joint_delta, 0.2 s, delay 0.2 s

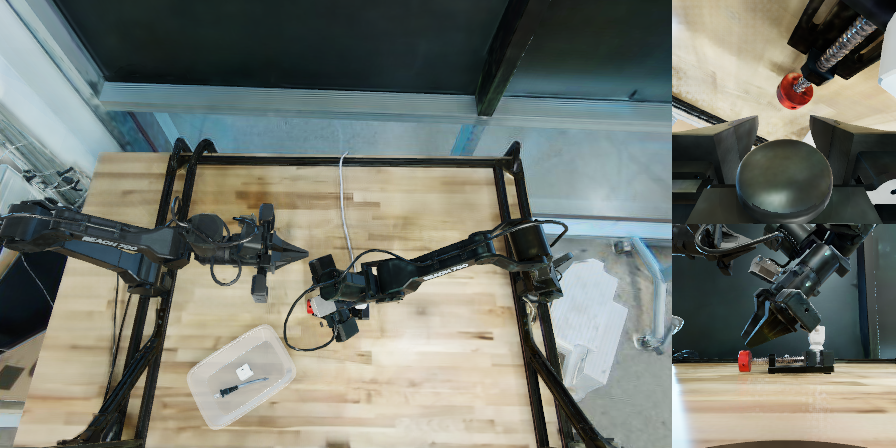R joints 8 119 77 -5 6 -25, 528 50 60, 68 -1 -73, -36 87 -35, 48. Camera 472 295 1025, 1 -42 -91, -100 -2 0

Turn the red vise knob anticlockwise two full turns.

R494506498503499500501
